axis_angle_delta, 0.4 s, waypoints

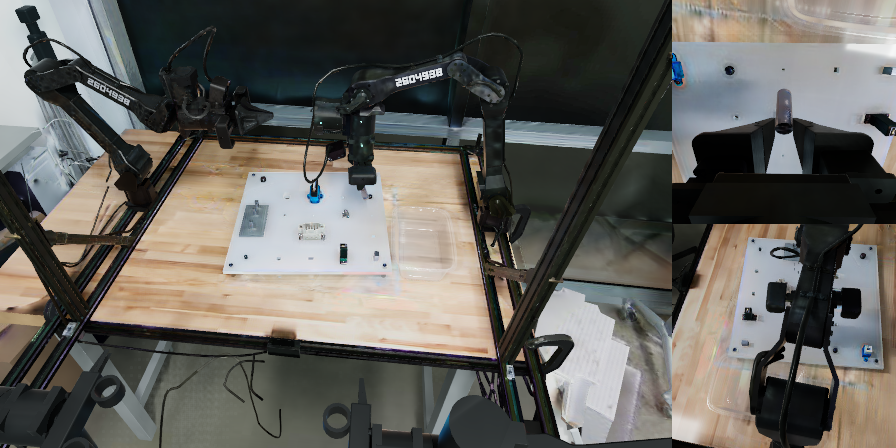R 335 2 133, -1 3 -100, -11 99 3, 16. Camera 308 821 760, 8 -73 -68, -99 -11 0

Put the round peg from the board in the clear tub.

position: -12.1 3.4 -1.0; rotation: -0.15 0.96 -0.22 14.4; gripper: 0.0
